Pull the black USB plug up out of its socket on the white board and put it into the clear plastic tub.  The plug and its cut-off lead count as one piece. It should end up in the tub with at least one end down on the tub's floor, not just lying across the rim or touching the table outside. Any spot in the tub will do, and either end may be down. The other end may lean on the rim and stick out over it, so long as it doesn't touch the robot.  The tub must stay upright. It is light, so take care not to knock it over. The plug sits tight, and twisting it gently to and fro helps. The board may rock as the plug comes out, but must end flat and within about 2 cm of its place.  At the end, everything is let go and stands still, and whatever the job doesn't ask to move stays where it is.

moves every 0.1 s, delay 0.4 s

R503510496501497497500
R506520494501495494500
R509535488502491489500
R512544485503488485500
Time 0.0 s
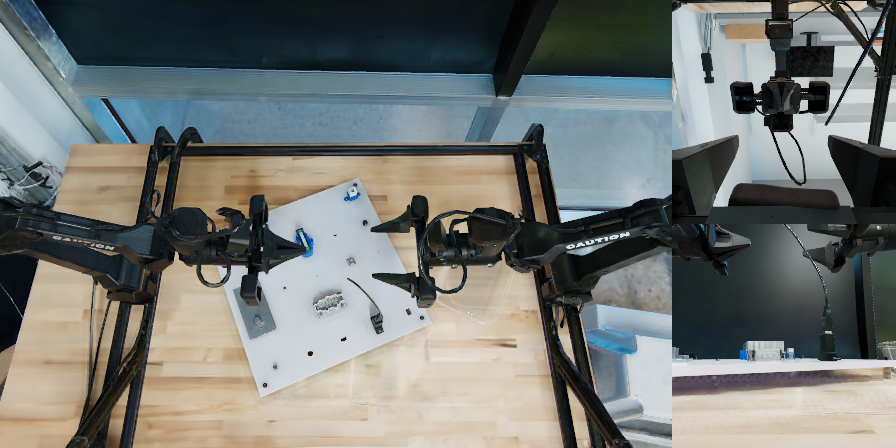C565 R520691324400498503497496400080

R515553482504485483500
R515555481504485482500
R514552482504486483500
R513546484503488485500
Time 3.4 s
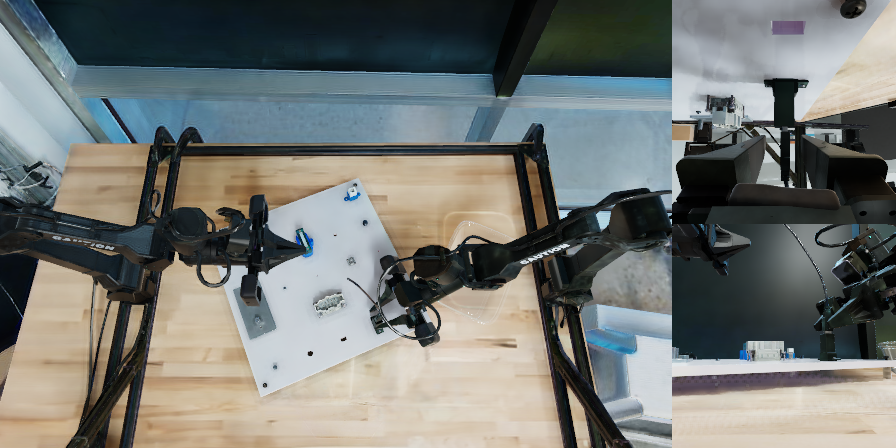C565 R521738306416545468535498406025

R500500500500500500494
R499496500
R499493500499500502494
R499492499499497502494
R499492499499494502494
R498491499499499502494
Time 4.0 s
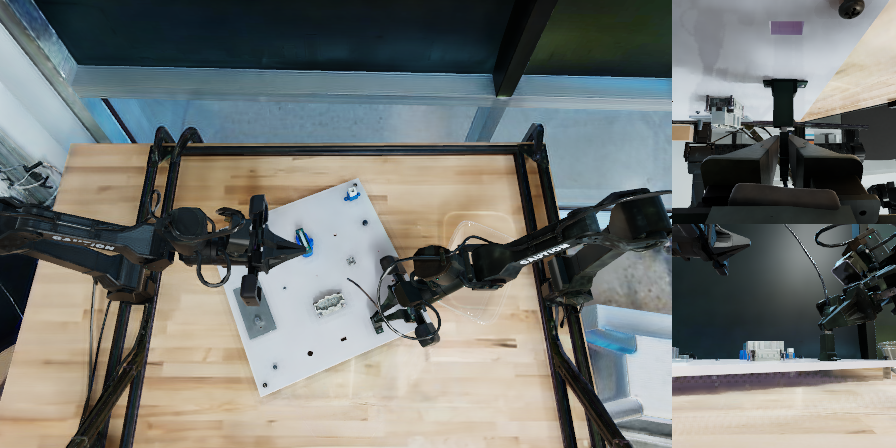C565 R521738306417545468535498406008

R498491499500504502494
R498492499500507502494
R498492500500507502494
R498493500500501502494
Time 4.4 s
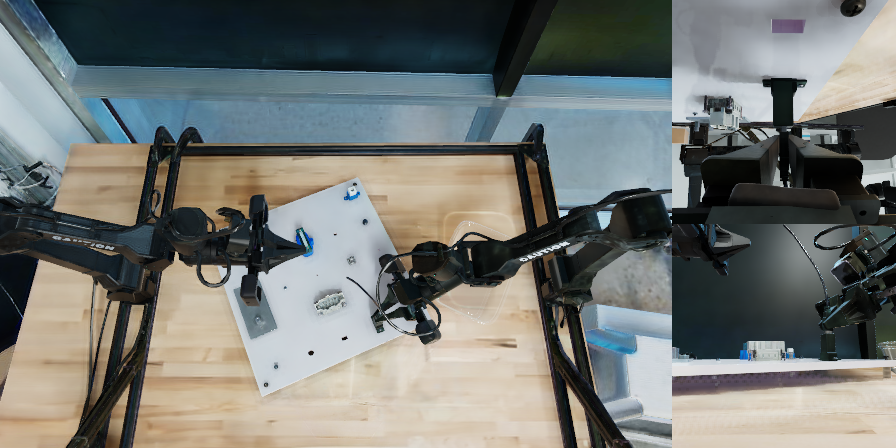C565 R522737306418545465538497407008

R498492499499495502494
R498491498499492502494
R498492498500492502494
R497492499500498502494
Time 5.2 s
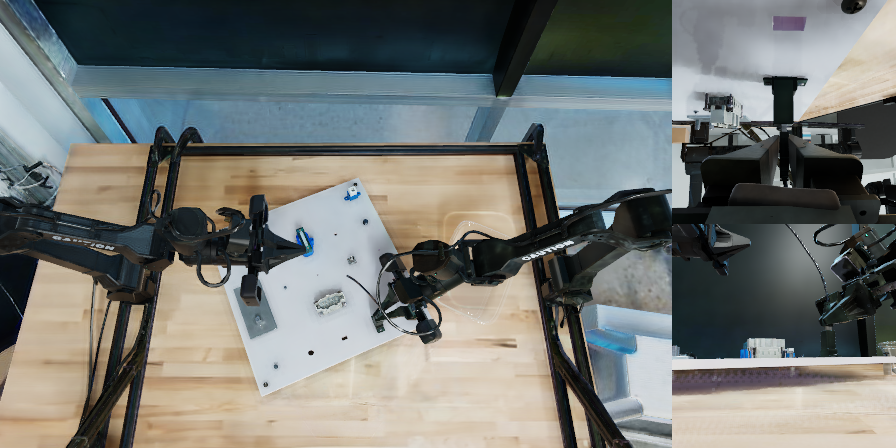C565 R522736306418546465537497407008

R498492499500497502494
R498492499500498502494
R497491499
R497490499
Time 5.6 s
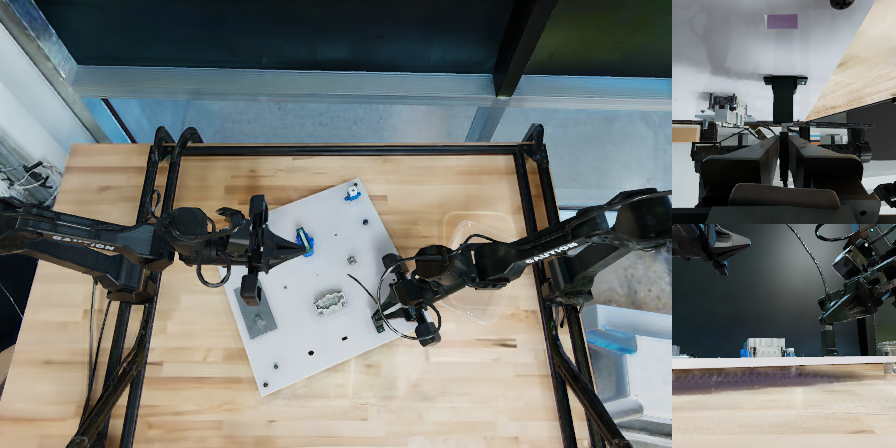C565 R522735306416546470532497405008

R497488499
R498490499
R498491498499499503494
hold
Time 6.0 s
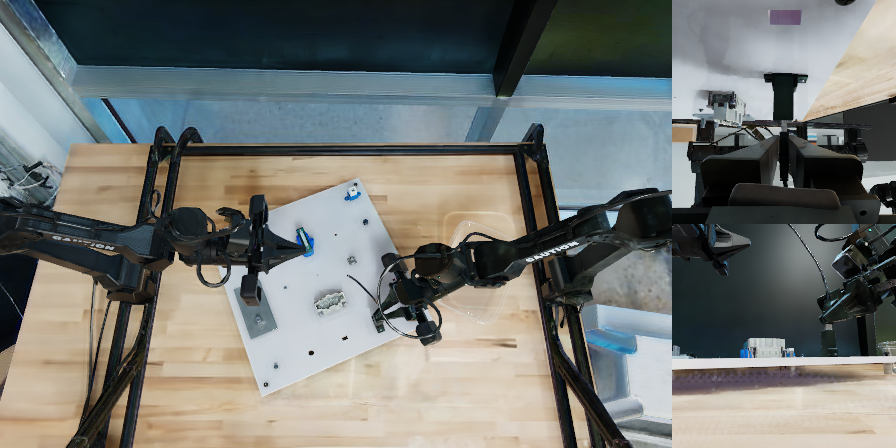C565 R522735306417546469534498406008

hold
hold
hold
R503497502503497497494
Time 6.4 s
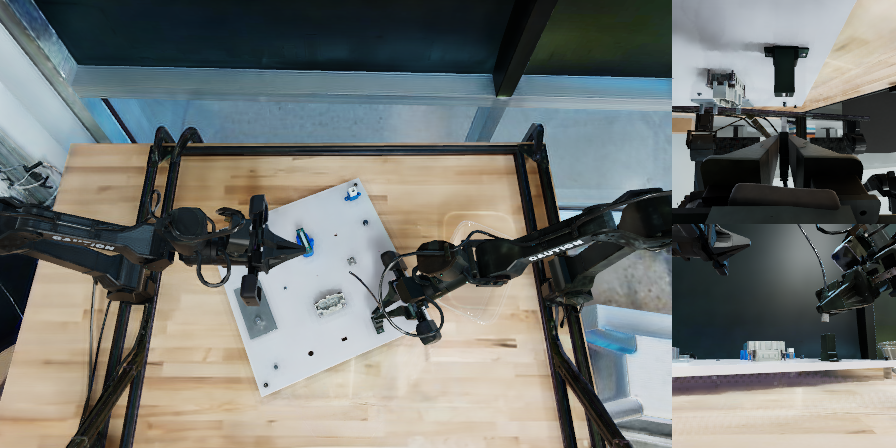C565 R521731306415542468534498406008

R505493503506495494494
R515489508510491490494
R524489513512488487494
R537491521514486485494
R546494526515485485494
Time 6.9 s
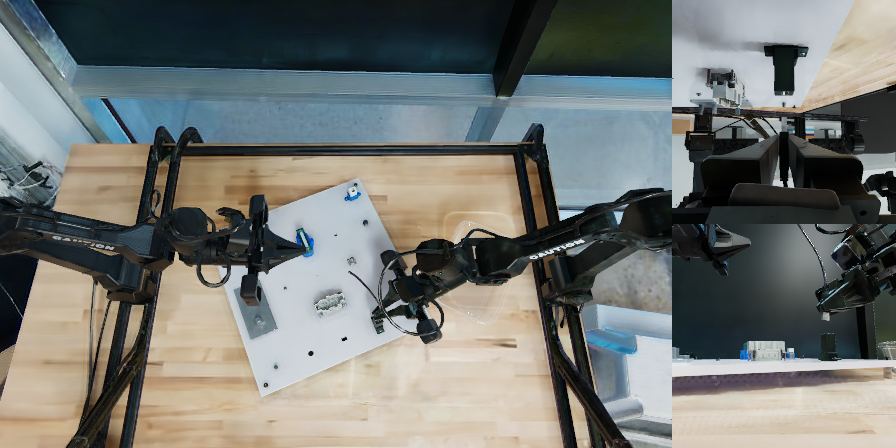C565 R522730306418547467537499407008

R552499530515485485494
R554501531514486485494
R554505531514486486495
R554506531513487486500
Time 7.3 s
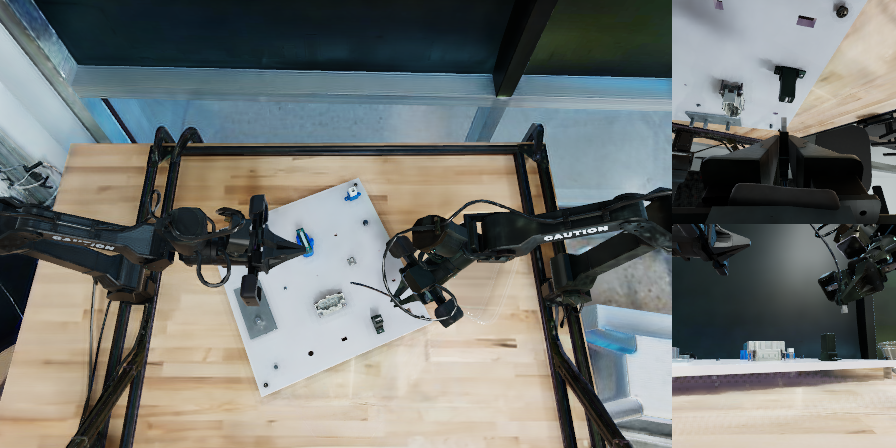C565 R534726313436568464554506416008

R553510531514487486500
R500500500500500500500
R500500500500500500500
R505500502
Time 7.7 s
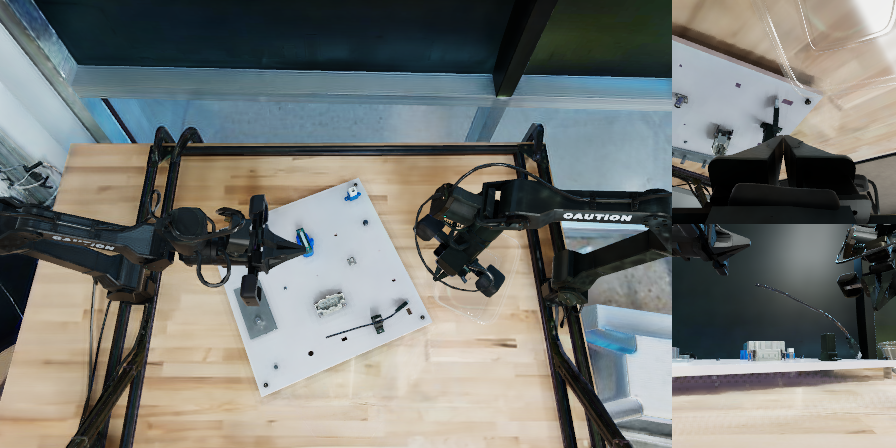C565 R555728324459585468571508430000

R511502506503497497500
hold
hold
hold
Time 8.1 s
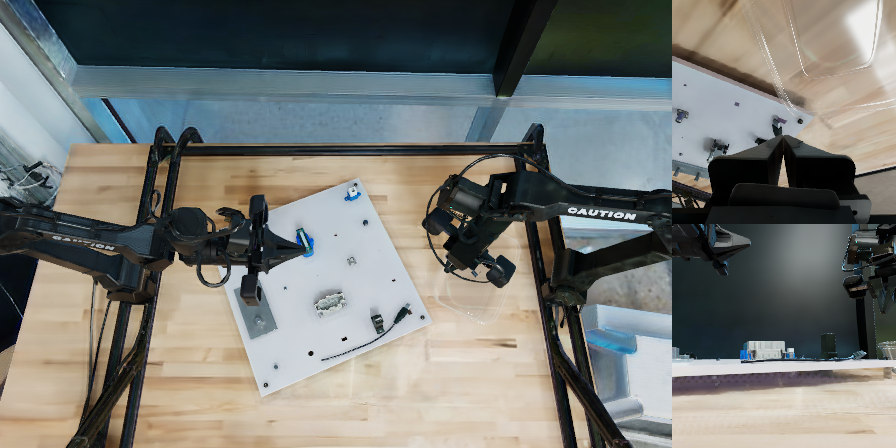C565 R559729327462587469573508432000

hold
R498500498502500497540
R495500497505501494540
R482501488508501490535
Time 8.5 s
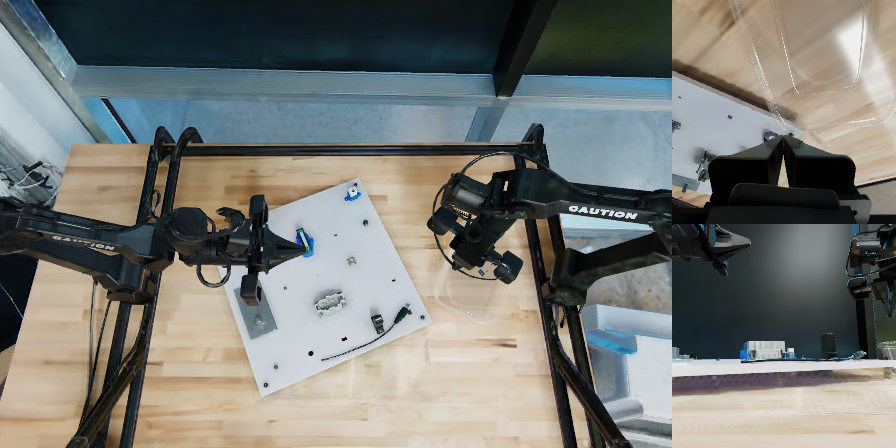C565 R560729327464589470574508434000

R471503480510502488515
R463505474511502488500
R461507473510502488500
R465511475509501489500
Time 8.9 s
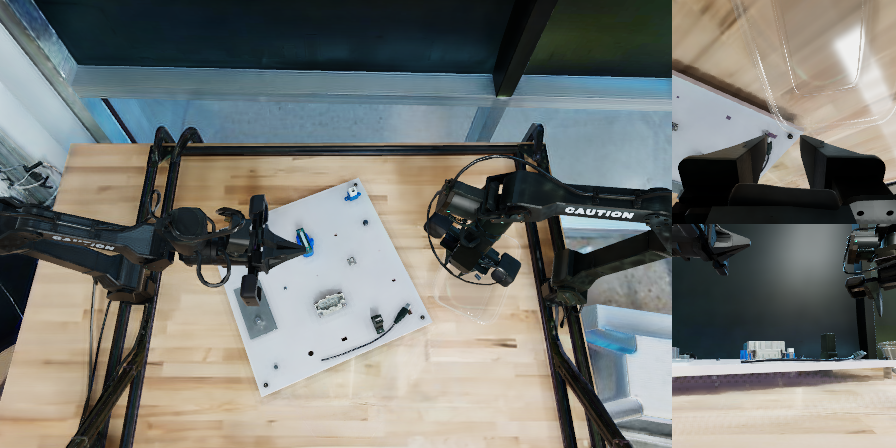C565 R558730325472593476575506434041

R469513478509501490500
R478515485506501493500
R485516489504500496500
R492514495
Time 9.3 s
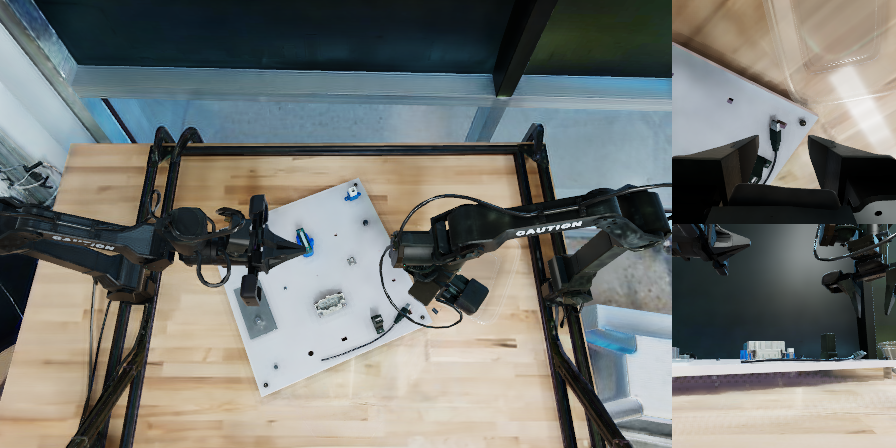C565 R544733316485598488575503433044

R495511497
R499506500
R500502500
hold
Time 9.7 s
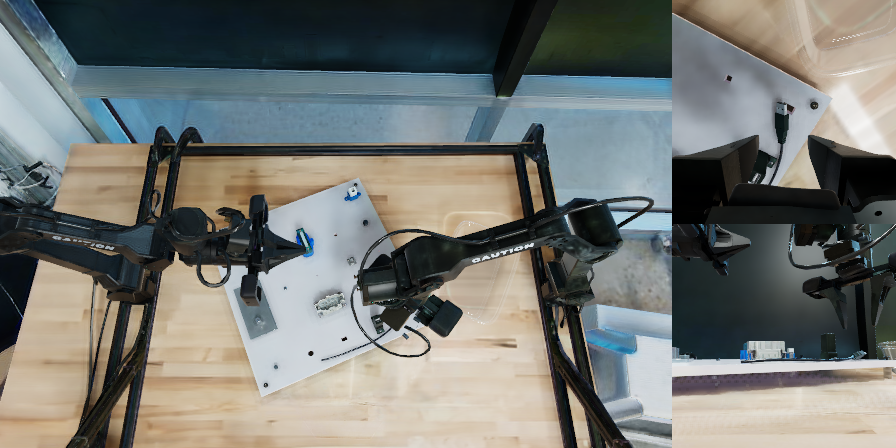C565 R536739310494600496575501433044

hold
R500506500
R501512499
R501518500
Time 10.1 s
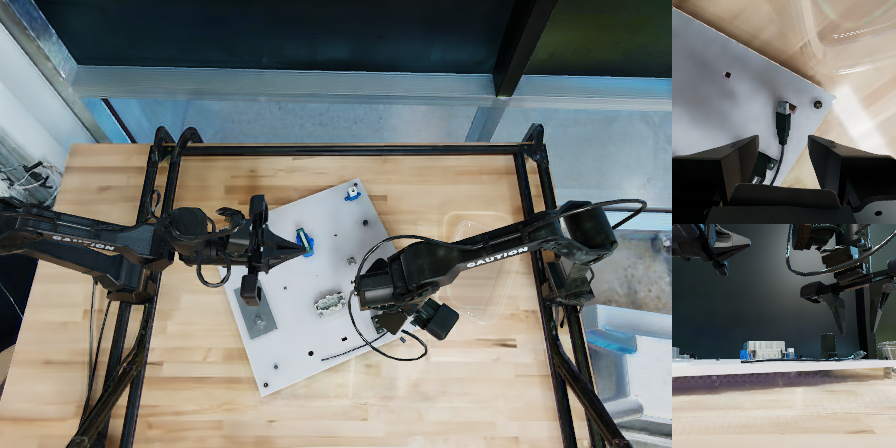C565 R535741309494600496575502434044

R501521500
R501519500
R501514500
R500509500
R500507500
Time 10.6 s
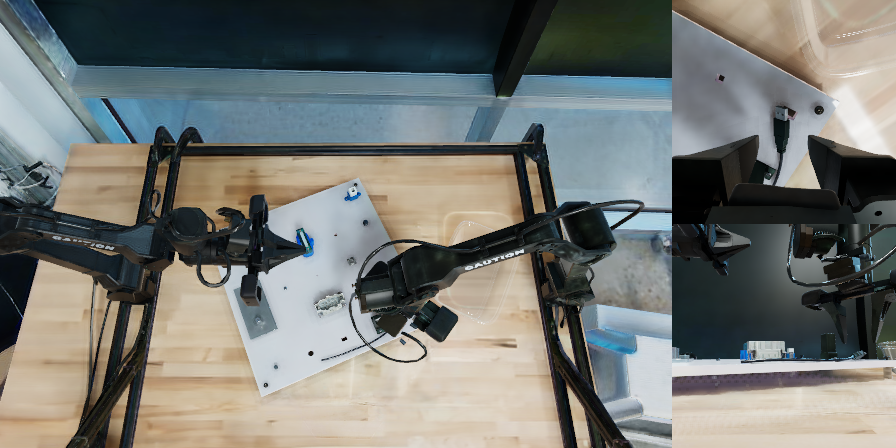C565 R536746309494600496575502434044

R500504500
hold
hold
hold
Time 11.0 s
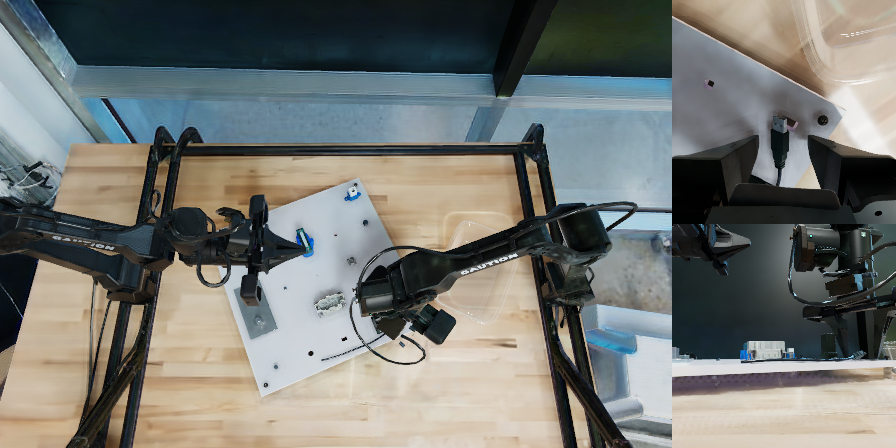C565 R536752309494600496575502434044

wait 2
R499499501500500500460
R498499502500500500460
R499499500500500500469
R500499500500500500485
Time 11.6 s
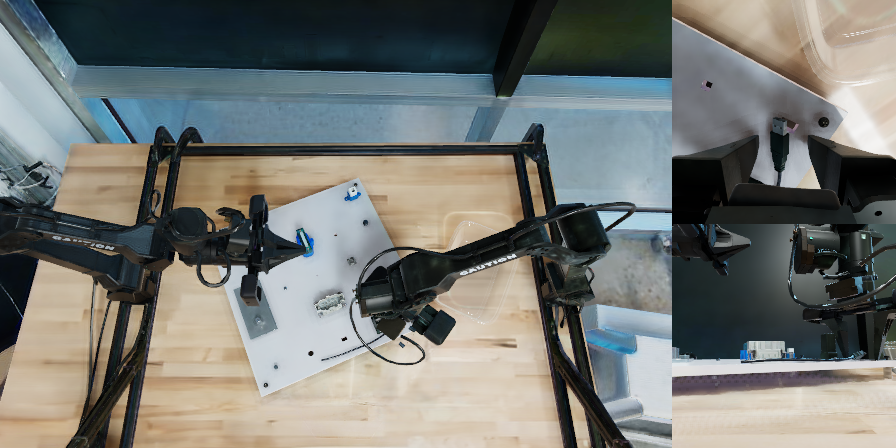C565 R536752309494600496575502434044

R500500500500500500485
R500500500500500500486
R500496500
R500493499
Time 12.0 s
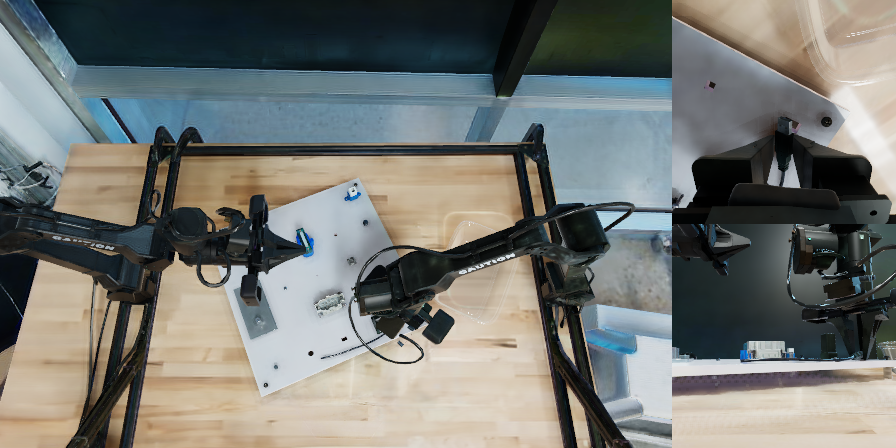C565 R536752310495600496574502433016

R500485500
R500479500
R499472500
R500469500
R500480499
R500492499
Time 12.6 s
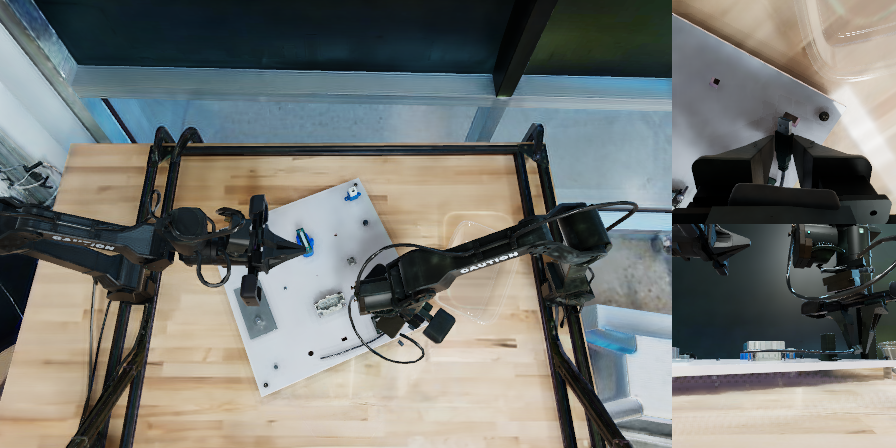C565 R536748309494600496574502433016

hold
hold
hold
hold
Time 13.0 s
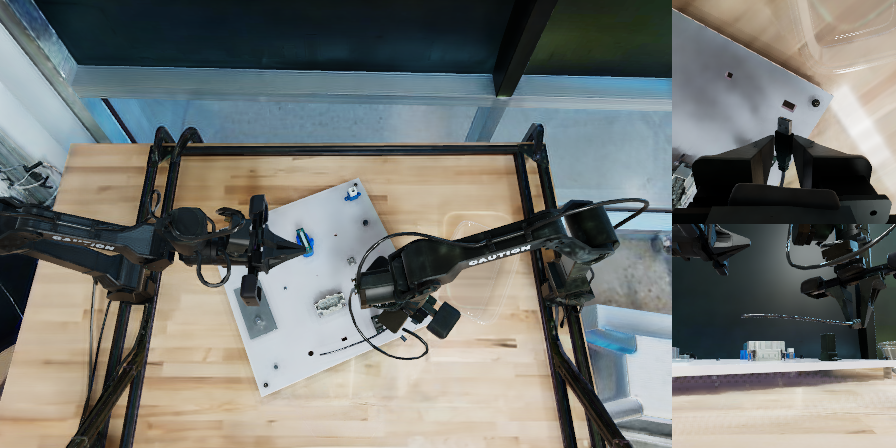C565 R536739309495600496574502433016

R503495502498498501490
R506490504496495502490
R516486510494492503490
R524484514492491504490
R534487520491490504490
R540490524491489505490
R543495526491489504490
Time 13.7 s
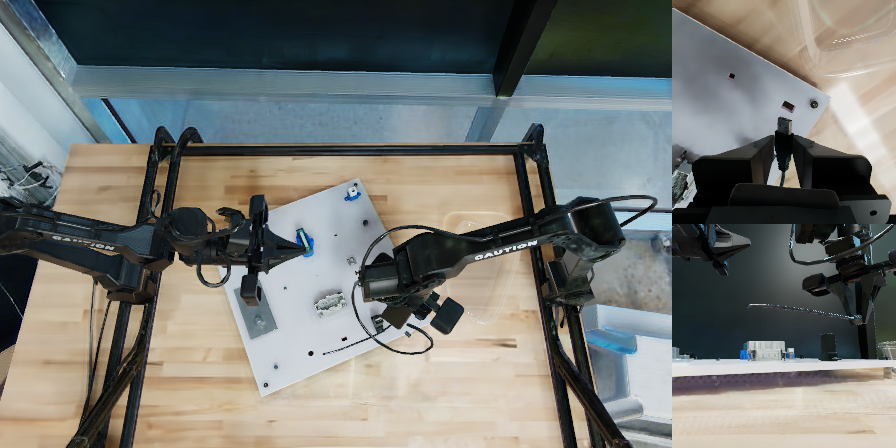C565 R537736311493599493577501436016

R543497526492490504490
R544502526492490504490
R544505526492490505490
R539509523492491504490
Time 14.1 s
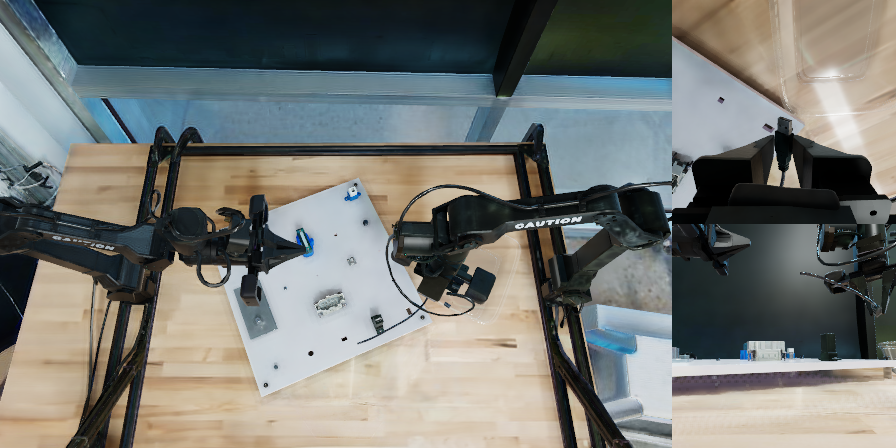C565 R553730320488597478586499449016

R534510519493492504490
R525511514494493504490
R520511511495493503490
R513509507496495502490
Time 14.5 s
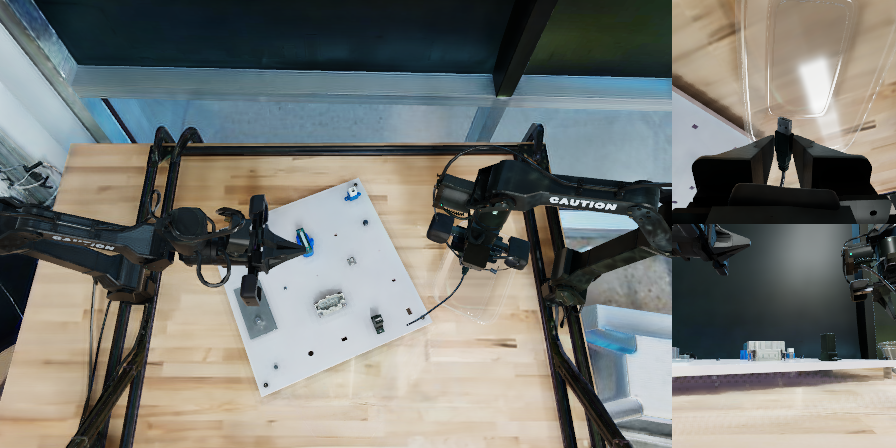C565 R569731329487593467591498460016

R509507504497497501490
R504503501
hold
hold
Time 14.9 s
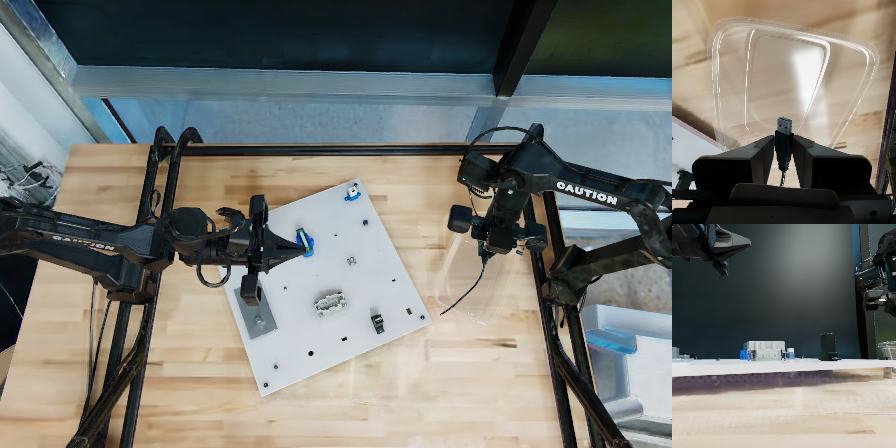C565 R580735336486590458595500469016

hold
hold
R500506500
R500512500
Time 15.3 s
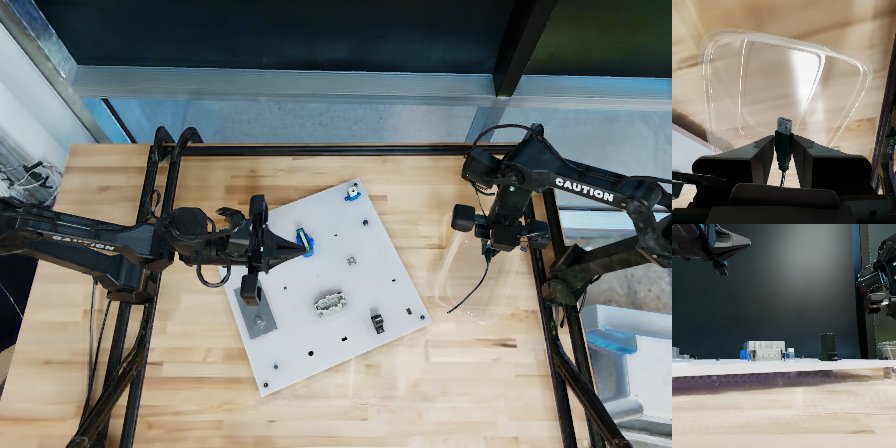C565 R581736336486589456595500470016

R500518500
R500521500
R500523500
R500523500
R500520500
R500517500
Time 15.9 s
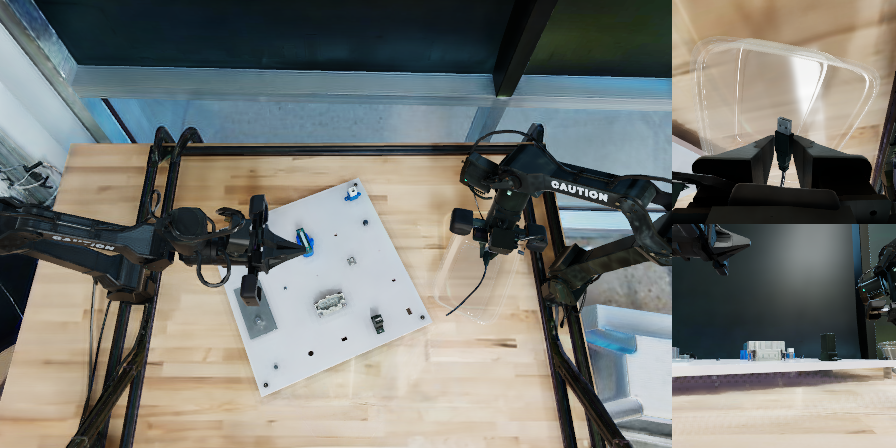C565 R581742336487589456595500470016

R500512500
R500509500
R499504500
hold
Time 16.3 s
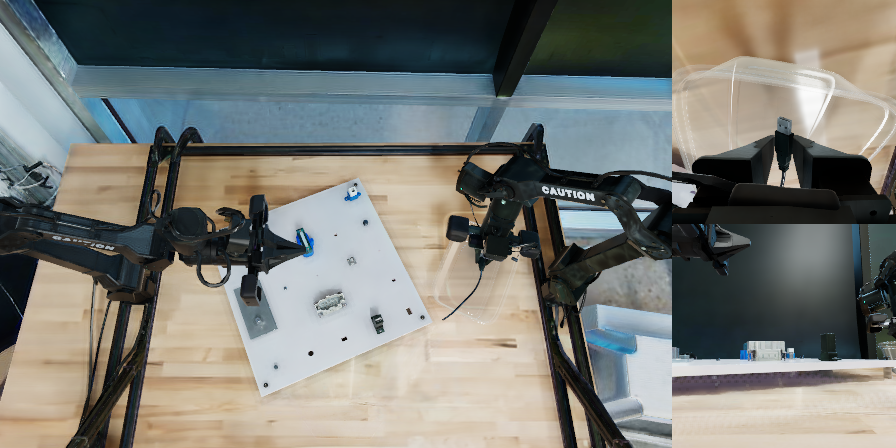C565 R581750336486589456595500470016

hold
hold
hold
R500502500
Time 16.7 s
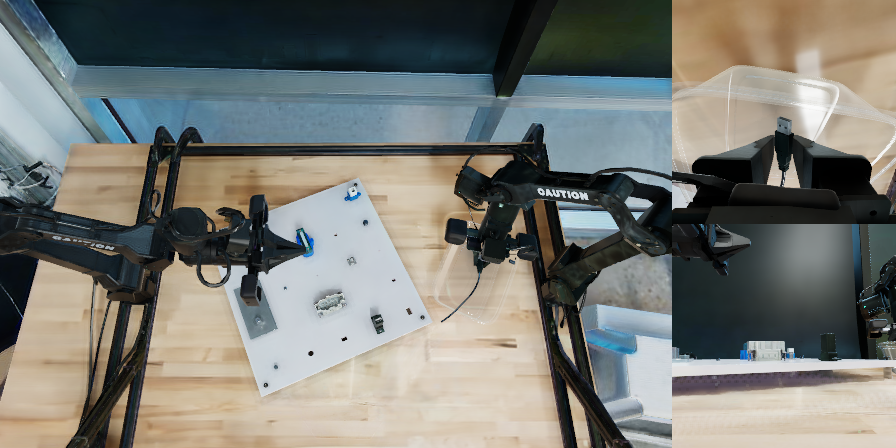C565 R581753336486589456596500470016

R501504500
R501505500
R500505500
R500505499
R500505500
R500505500
R500506500
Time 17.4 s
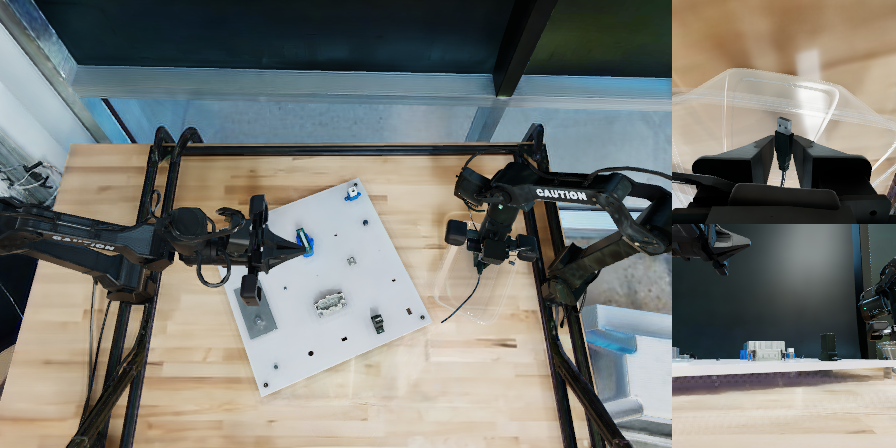C565 R581754336486589456595500470016

R500505500
R500500500
R500500500
R499500501
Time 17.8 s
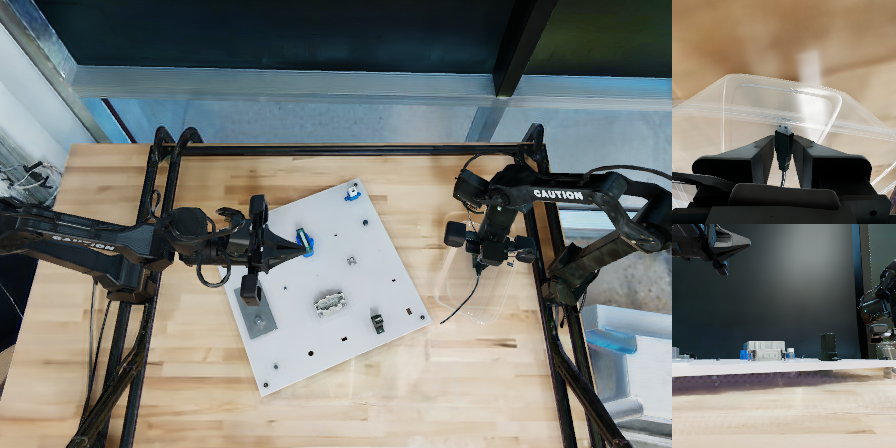C565 R581756336487589456595500470016

R501499500
R500497500
R500498501
hold
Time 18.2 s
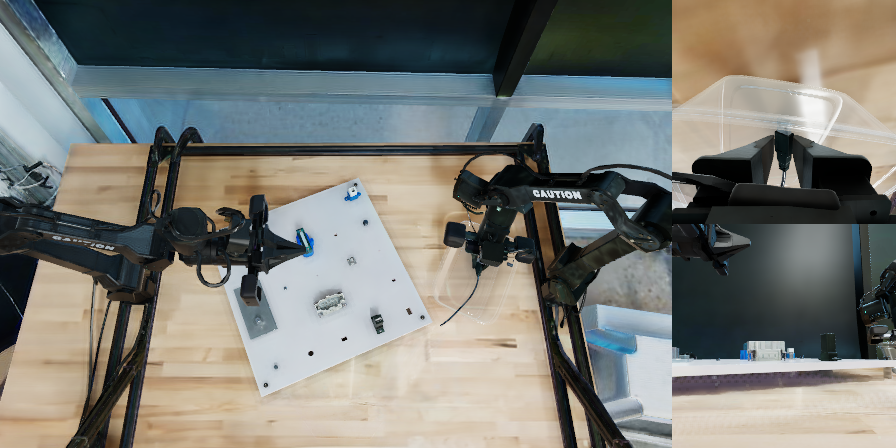C565 R581756336487589456595500470016

hold
hold
hold
R500500500500500500526
R500500500500500500525
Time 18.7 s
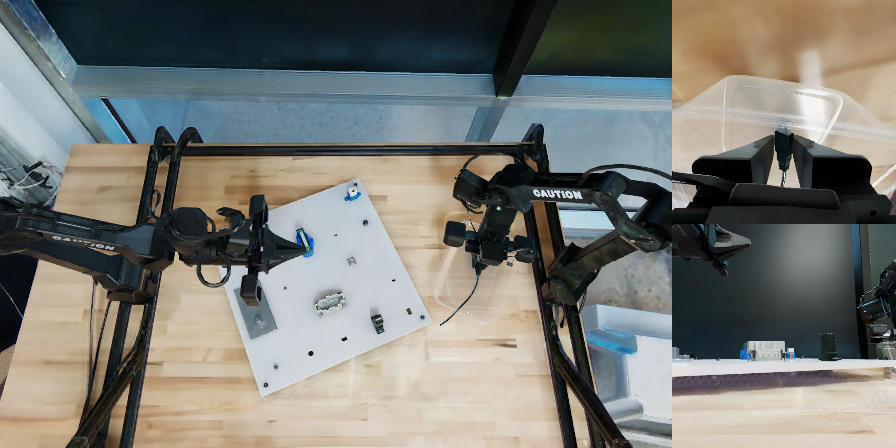C565 R581756336486589456595500470016

R500500500500500500521
hold
hold
hold
hold
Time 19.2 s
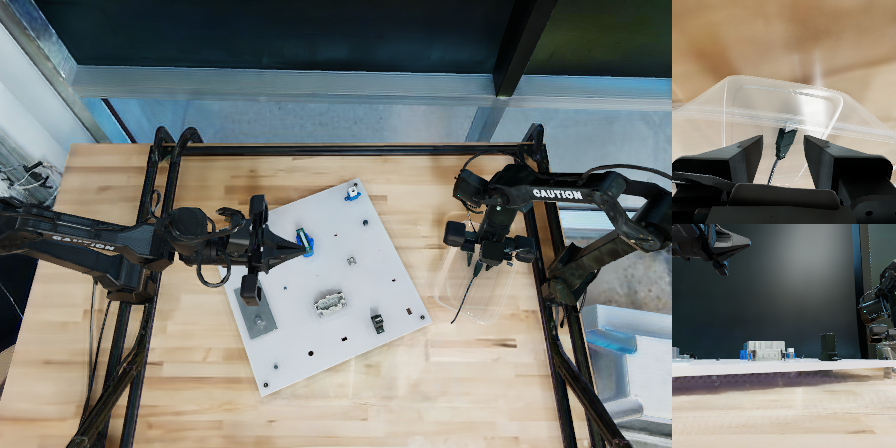C565 R581756336486589456595500470038

R500489500
R500478500
R502461504
R505451508
R509449517
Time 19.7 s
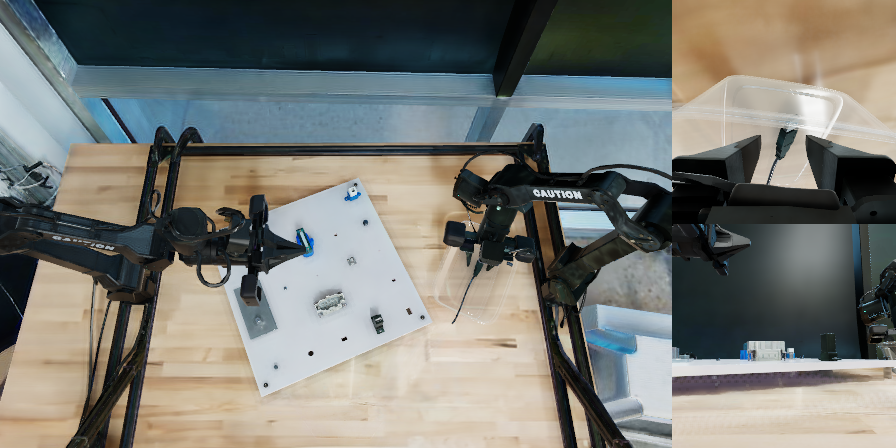C565 R581755336486589456595500470040

R512453523
R514466528
R515478529
R512490524
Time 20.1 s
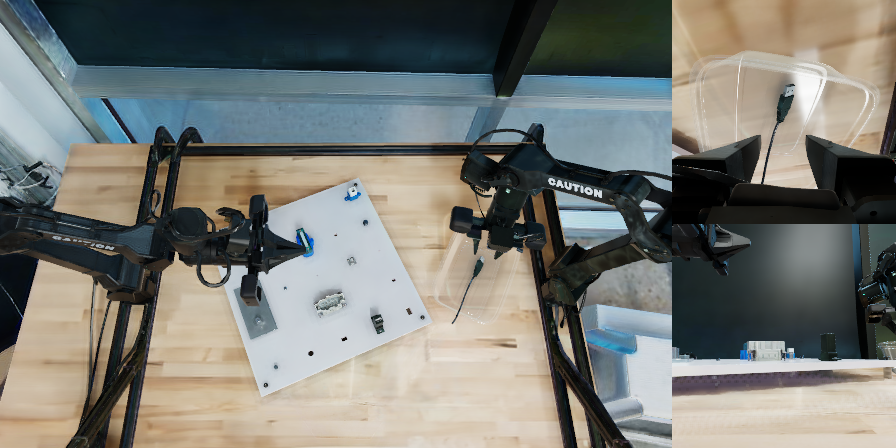C565 R582740339486589456595500470040

R508495519
R505499508
R502499502
hold
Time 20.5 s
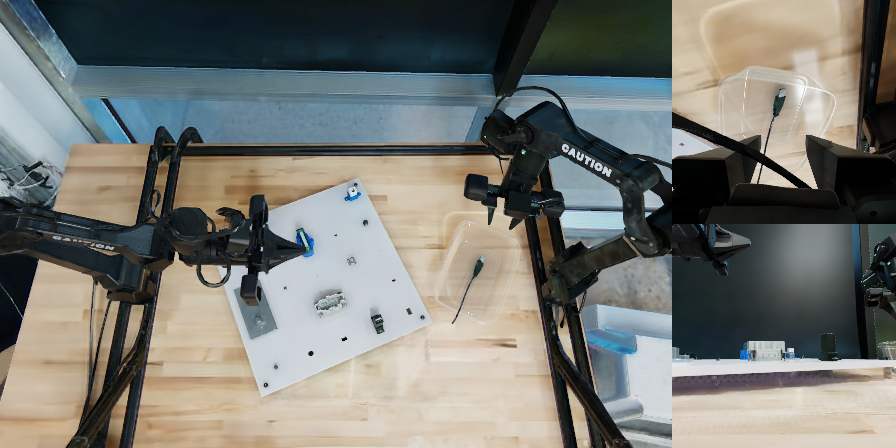C565 R587727350486589456595500470040

hold
hold
hold
hold
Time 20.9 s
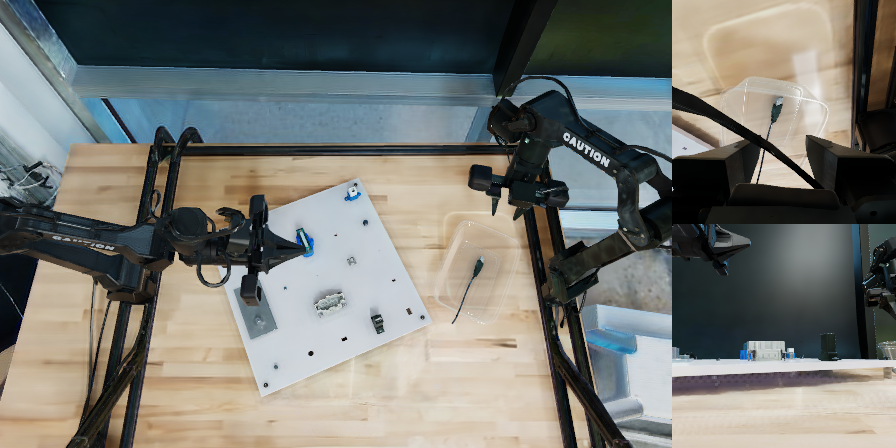C565 R589726353486589456595500470040

hold
hold
hold
hold
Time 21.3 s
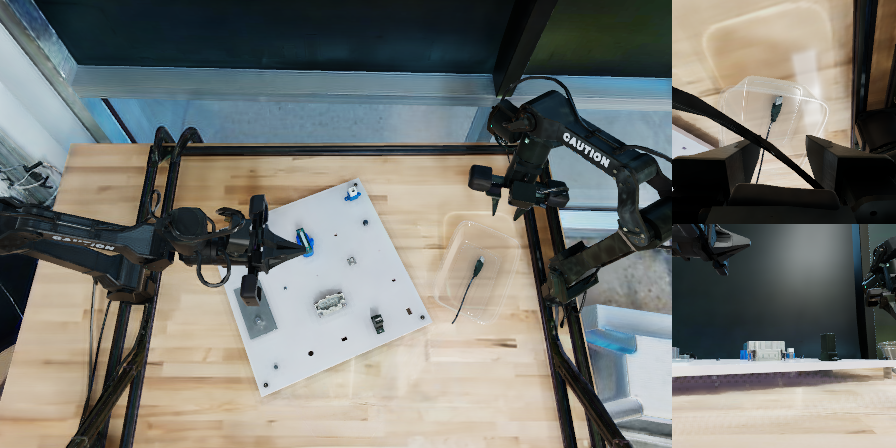C565 R589726353486589456595500470040

hold
hold
hold
hold
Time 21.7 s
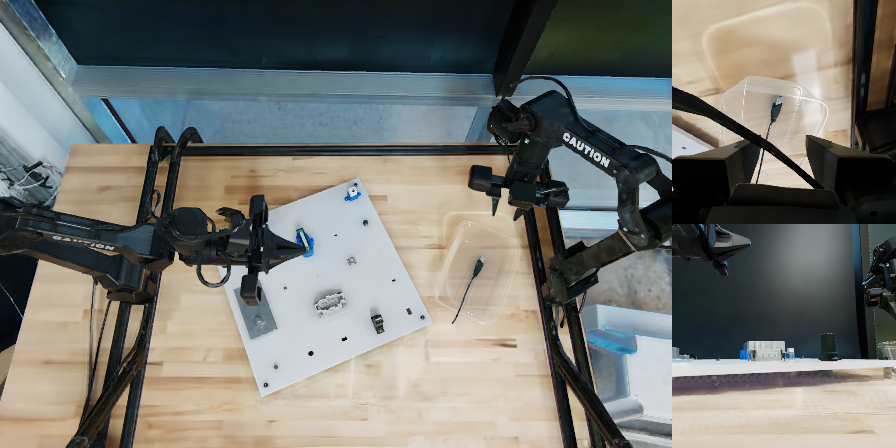C565 R589726353486589456595500470040

hold
hold
hold
hold
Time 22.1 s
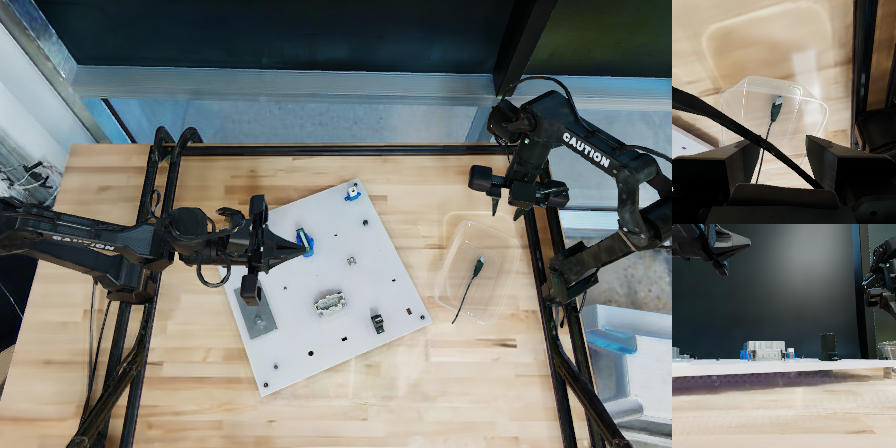C565 R589727353486589456595500470040

done
